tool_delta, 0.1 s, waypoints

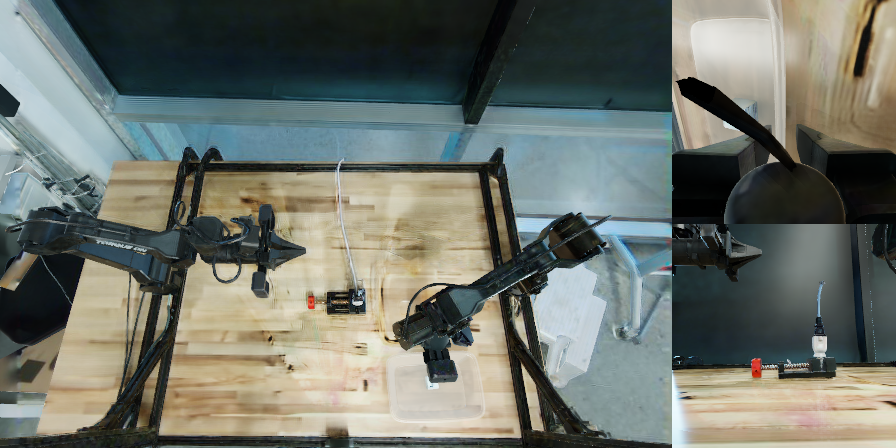R 223 1002 111, 2 93 -37, -4 37 93, 20. Camera 1042, 0 91 42, 100 0 0

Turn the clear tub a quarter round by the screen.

R500499491500501499514
